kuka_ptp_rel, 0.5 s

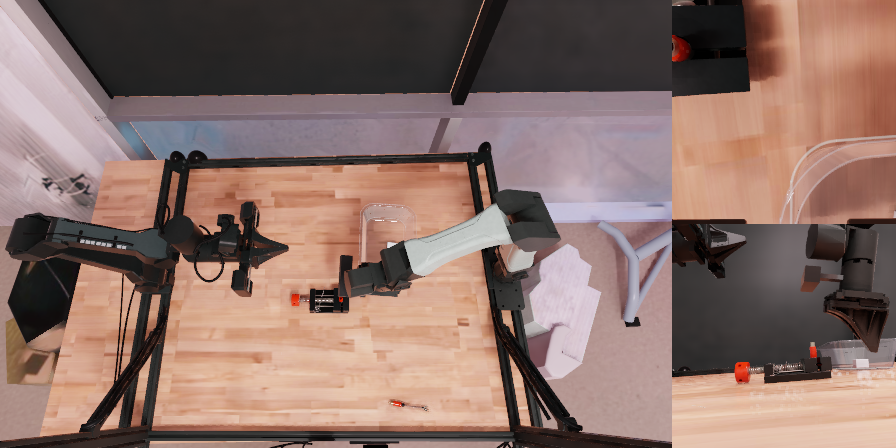R joints 12 105 70 -49 13 14, 306 33 49, 14 -21 -97, -7 -98 20, 8. Camera 441 312 1067, 0 -40 -92, -100 1 0

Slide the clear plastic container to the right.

PTP_REL {A1 -0.14, A2 -0.02, A3 0.05, A4 -0.04, A5 -0.06, A6 -0.12}
GRIP(0.0)
